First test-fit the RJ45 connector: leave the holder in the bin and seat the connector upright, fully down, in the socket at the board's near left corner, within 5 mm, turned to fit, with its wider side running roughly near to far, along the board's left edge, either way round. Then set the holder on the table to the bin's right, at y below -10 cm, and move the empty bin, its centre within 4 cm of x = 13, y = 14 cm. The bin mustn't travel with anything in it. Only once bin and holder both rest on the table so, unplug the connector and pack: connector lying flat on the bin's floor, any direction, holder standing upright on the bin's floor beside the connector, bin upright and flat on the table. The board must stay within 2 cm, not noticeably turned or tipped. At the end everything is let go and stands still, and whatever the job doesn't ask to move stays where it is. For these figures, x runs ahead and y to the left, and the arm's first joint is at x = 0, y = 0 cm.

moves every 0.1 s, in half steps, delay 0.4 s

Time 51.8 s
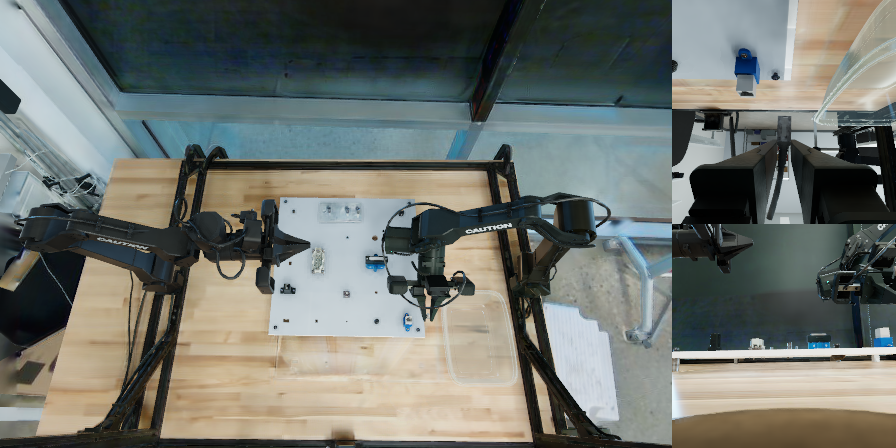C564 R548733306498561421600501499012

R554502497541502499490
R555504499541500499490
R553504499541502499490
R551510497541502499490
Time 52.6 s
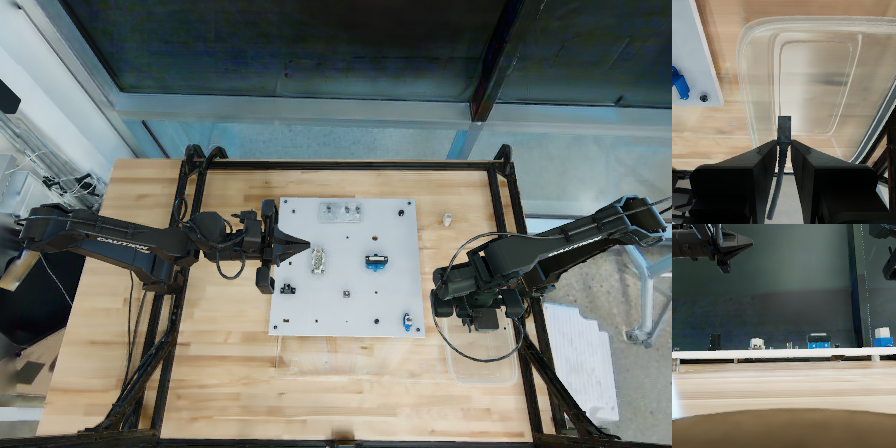C564 R570734304499594467600501500012

R516558499537502500490
R510544500525502501490
R508536500518500500490
R506534499516500499490
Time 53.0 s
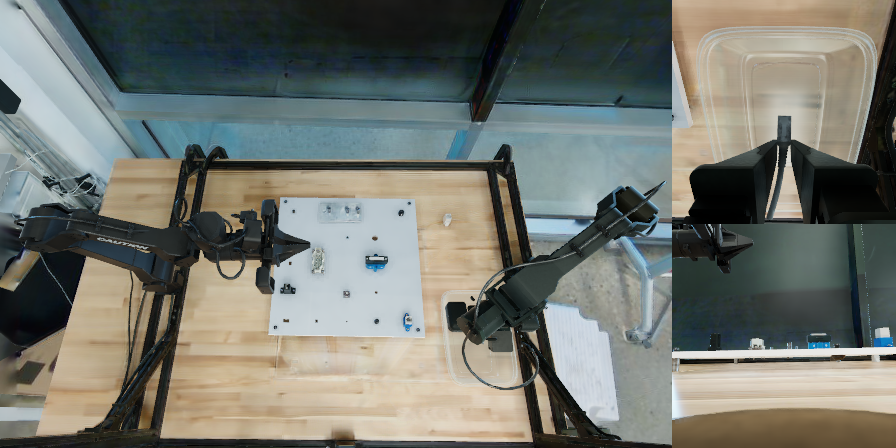C564 R578740304500600495600500500012

R504532499515500501490
R502526500511502502490
R504520501510500500490
R502512500506500499490
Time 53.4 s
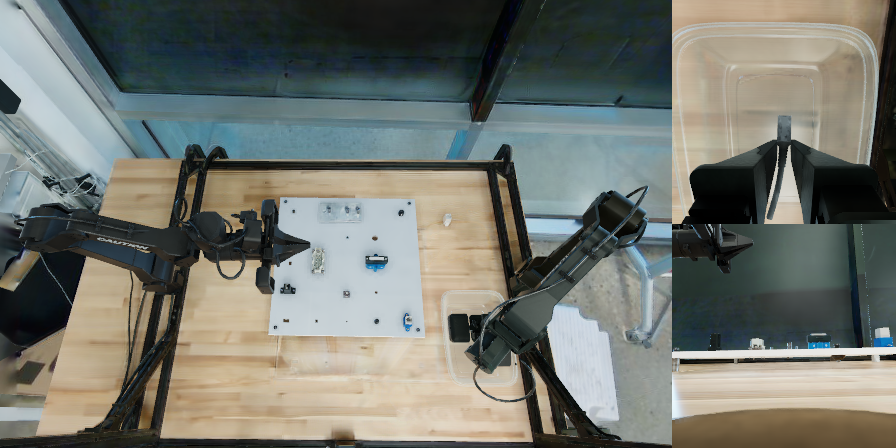C564 R581749304500599513600500500012

R500510500
R498512500
R500512500
R500512500
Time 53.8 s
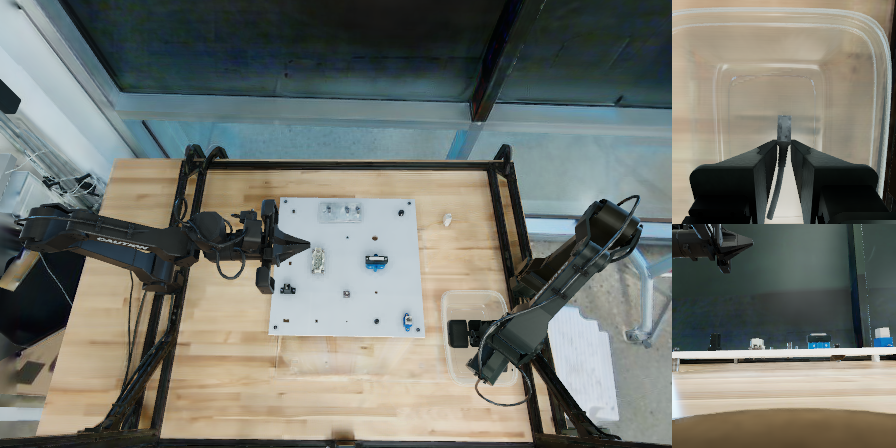C564 R581754304500598520600500500012

R500512500
R500508500500500500514
R500504500500500500514
R500502500500500500511
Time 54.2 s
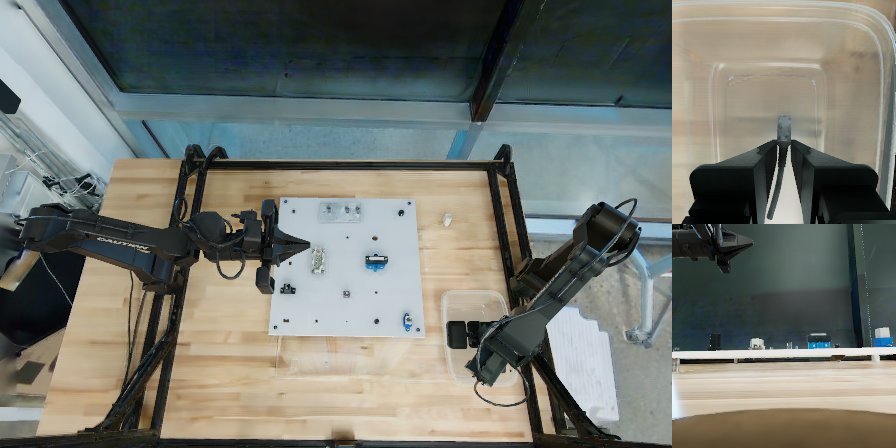C564 R581756304500598521600500500012

hold
hold
hold
R498484502496500501500
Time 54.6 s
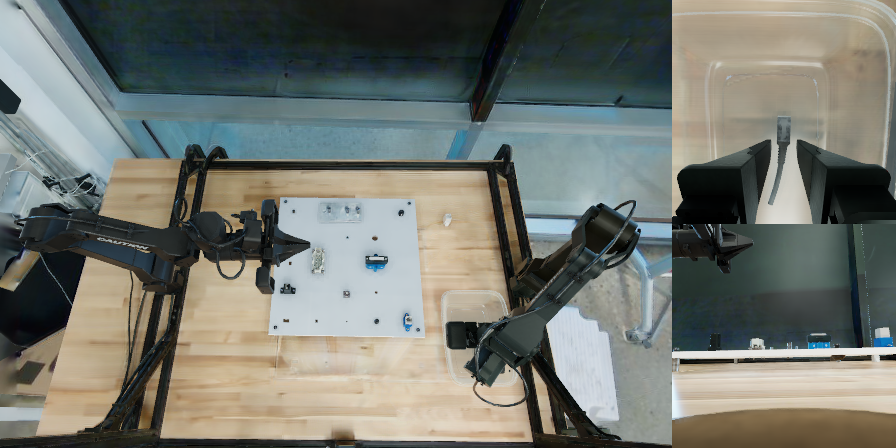C564 R581758303500598521600500500023

R497468503492500500500
R493444504484502499500
R491426504478502501500
R482420520476500501500
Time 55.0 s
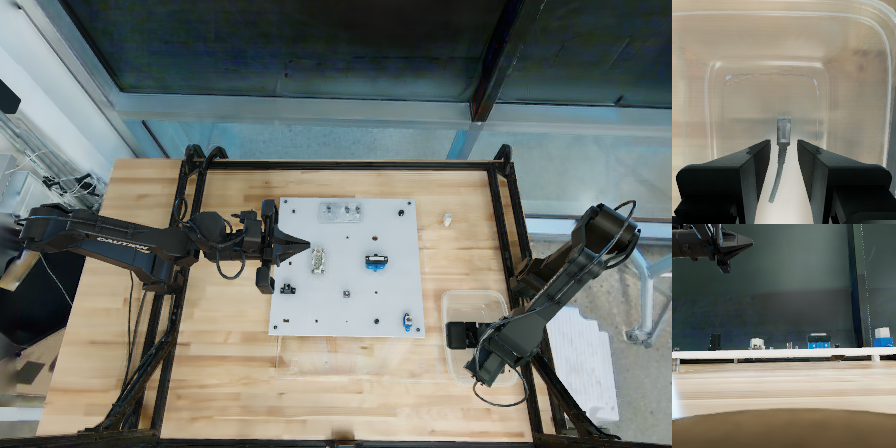C564 R581757303500598520600500500024

R475426538478500501500
R471456555486500501507
R469482564494500501507
R471496564500500500505
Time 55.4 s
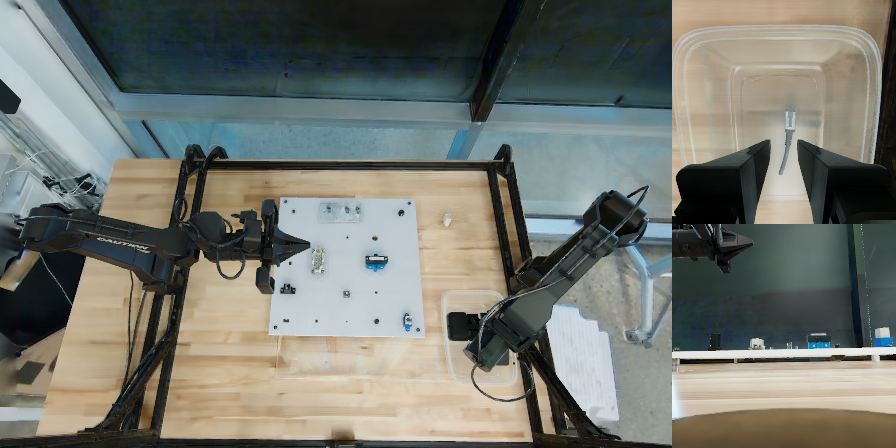C564 R579746305499600509600501499024

R473498565500500500506
R473500567500498500505
R476500569
R482502569
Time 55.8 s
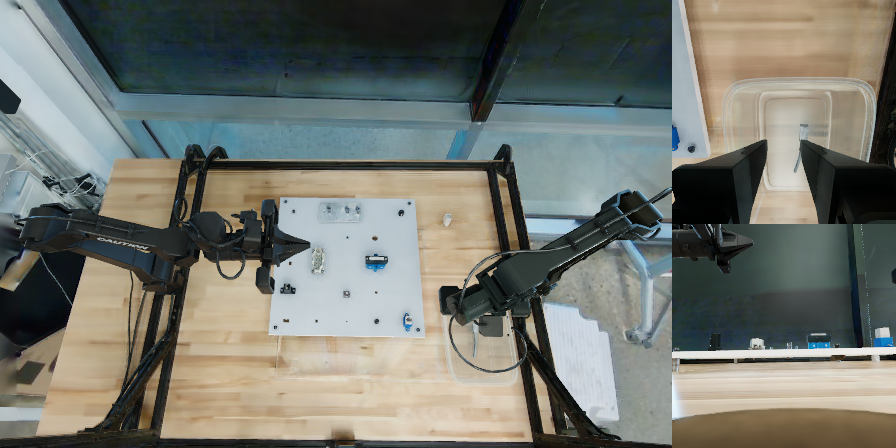C564 R574738316500600500600500499030

R487504572502500500500
R488506570
R495506571
R501508573
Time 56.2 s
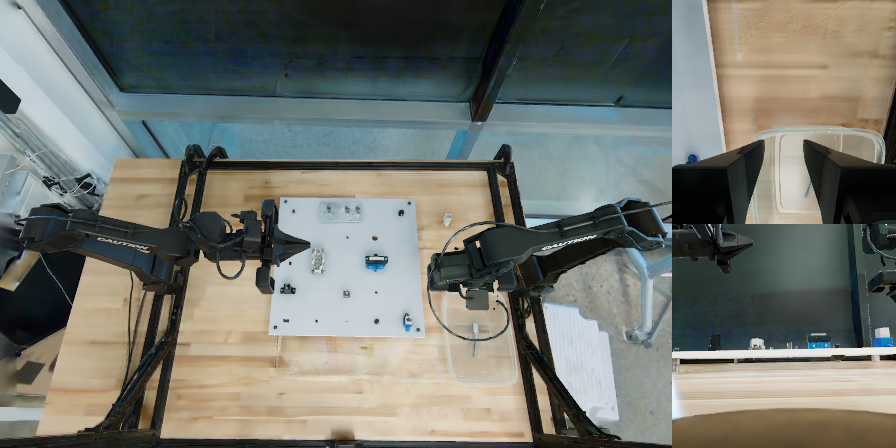C564 R569738329500600500600500499035

R505508573
R507508570
R507508572502500500500
R509508572
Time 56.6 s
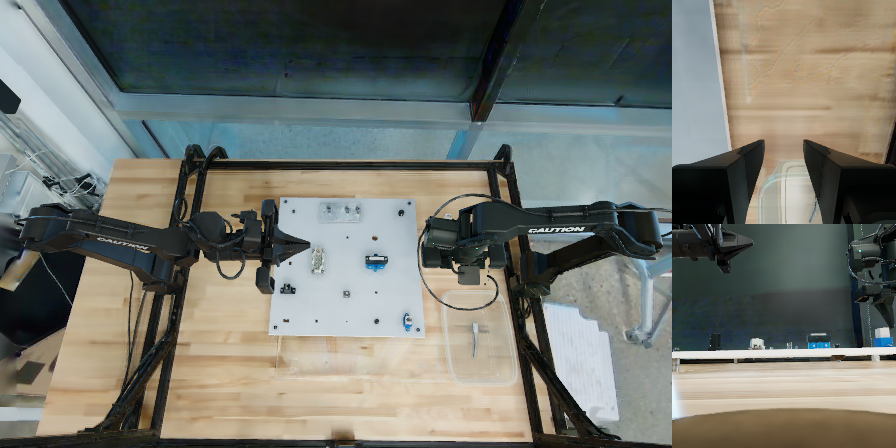C564 R567739343500600500600500499035

R509510572
R509510572
R508510568
R504506540
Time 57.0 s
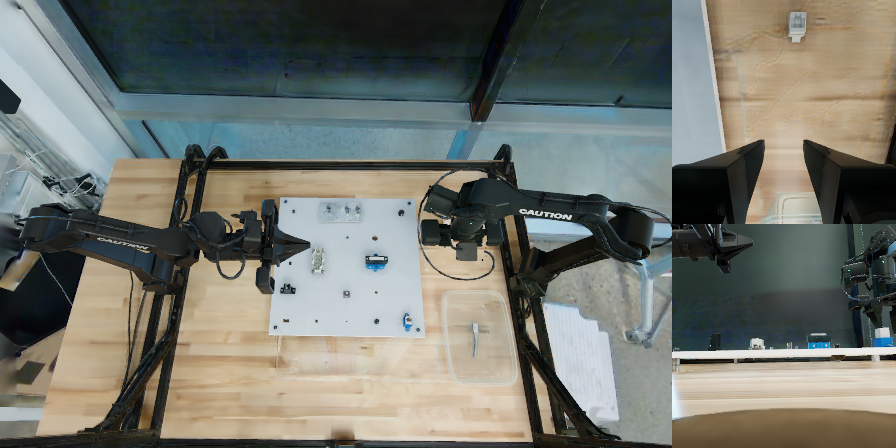C564 R569741357500600500600500499035

R504508530
R505512532
R506512536
R503508526
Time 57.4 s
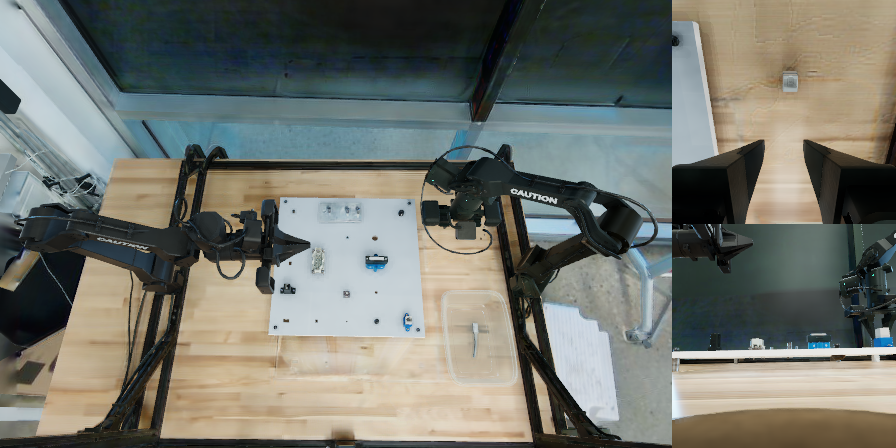C564 R571743370500600500600500499035

R503506522
R501504514
R501504512
R501504512
